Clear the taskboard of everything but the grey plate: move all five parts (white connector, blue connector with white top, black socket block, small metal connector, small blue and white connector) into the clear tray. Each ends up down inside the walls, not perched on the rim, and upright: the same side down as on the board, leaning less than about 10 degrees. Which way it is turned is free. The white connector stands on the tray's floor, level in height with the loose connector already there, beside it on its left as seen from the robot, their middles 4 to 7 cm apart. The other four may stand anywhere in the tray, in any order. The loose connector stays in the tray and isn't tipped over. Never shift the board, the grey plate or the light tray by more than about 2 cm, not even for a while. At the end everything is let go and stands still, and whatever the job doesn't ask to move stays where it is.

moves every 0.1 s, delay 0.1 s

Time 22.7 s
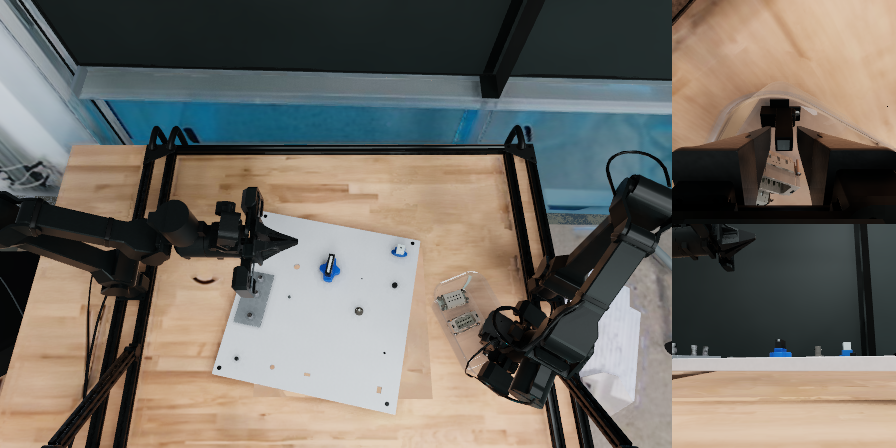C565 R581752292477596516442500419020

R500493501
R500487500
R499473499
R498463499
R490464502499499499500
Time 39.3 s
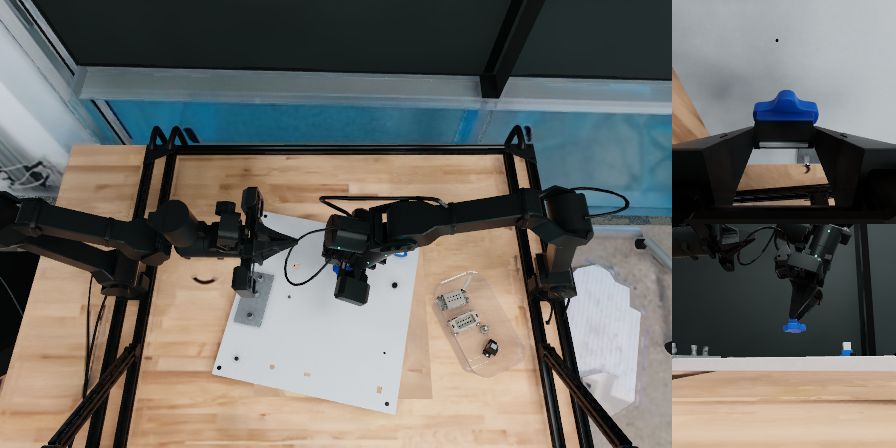C565 R505731330461592508479500402047

hold
hold
hold
R512499494500502500490
R525500488500505500490
R533500484500506499490
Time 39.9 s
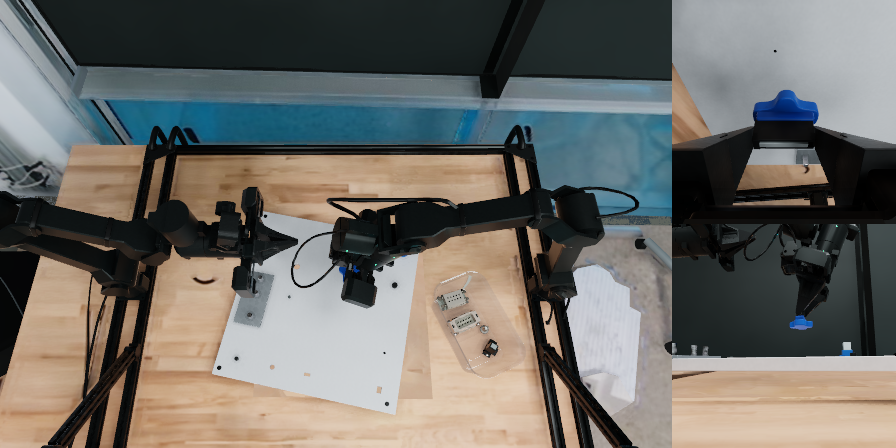C565 R510731327462592509476500403047

R533501483500506499490
R533501483500506500490
R533501484500506500490
R533500484499507500490
R533500485500507499490
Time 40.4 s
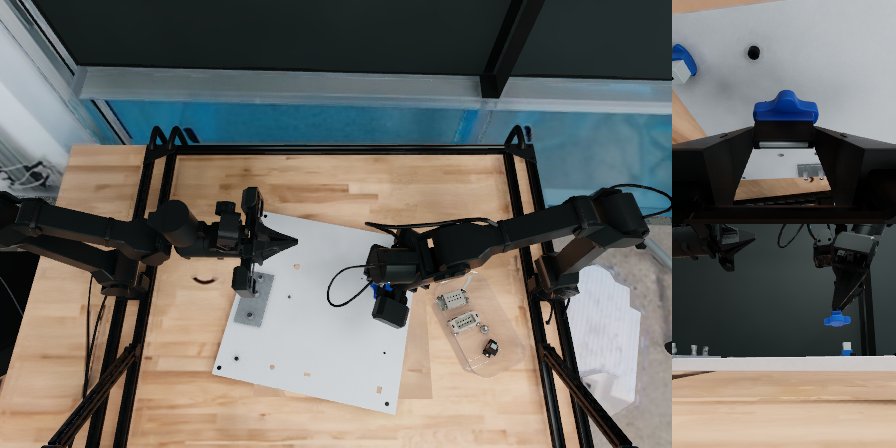C565 R525730319463592513467500406047

R533501484500507499490
R534501484500507500490
R534501485500508500490
R532500484500508500490
R533500483500507500490
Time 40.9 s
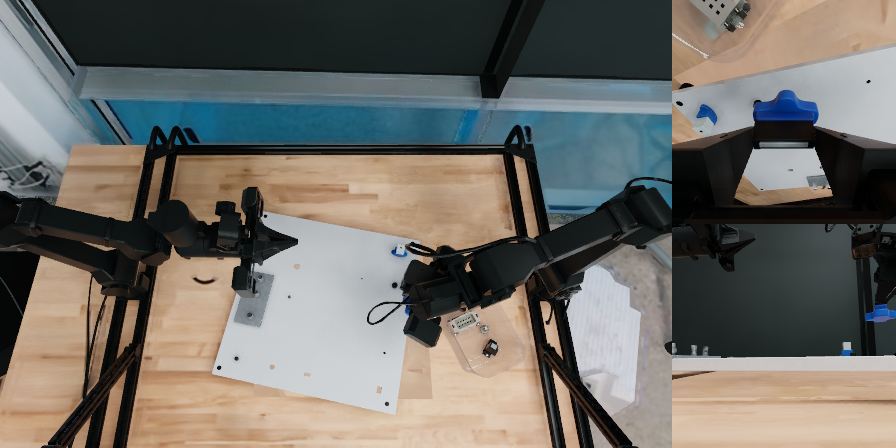C565 R542730310465592518454500411047

R533501484500506500490
R533500483500505501490
R533500485500505500490
R533501485500504500490
R533501484500503500490
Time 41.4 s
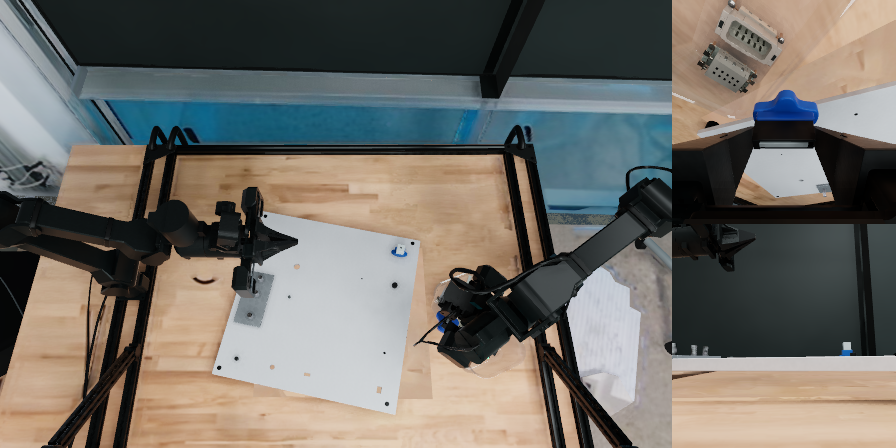C565 R559730302466592521447500415047

R532506485500504500490
R530510485500504500490
R522521489
R514528494
R506520498
